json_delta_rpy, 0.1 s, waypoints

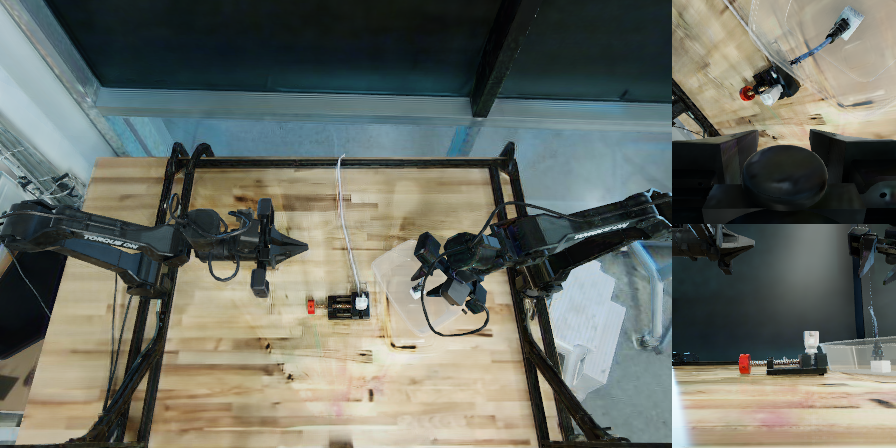R 295 48 184, 61 8 -79, -71 50 -50, 46. Camera 484 327 1049, -1 -44 -90, -100 0 1

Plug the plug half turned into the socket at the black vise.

{"arm": {"position": {"x": -10.6, "y": 3.2, "z": -14.6}, "rotation": {"roll": -7.3, "pitch": 5.8, "yaw": 4.1}}}
